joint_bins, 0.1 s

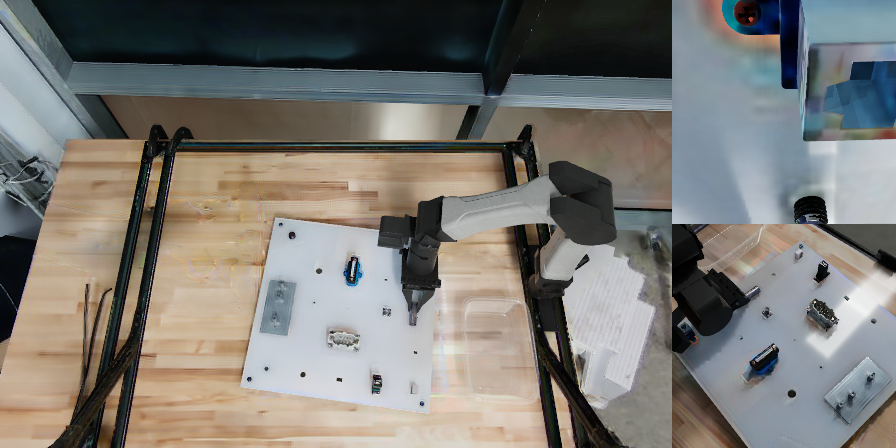R joints -8 100 59 -50 -20 88, 293 57 45, 2 34 -94, -99 12 2, 13. Camera 460 315 1040, 0 -41 -91, -100 -1 0

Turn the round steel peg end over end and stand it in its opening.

135 126 139 116 142 132 0
